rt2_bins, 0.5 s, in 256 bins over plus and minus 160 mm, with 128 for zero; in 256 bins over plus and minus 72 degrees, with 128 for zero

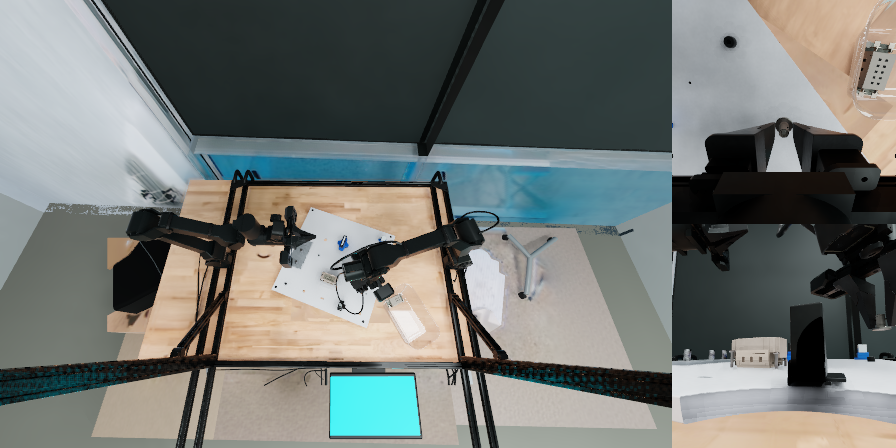R 344 87 87, 0 0 -100, -51 86 0, 18. Camera 467 311 1029, 0 -42 -91, -100 -2 0

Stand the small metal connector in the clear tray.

0 56 205 127 129 128 128 255
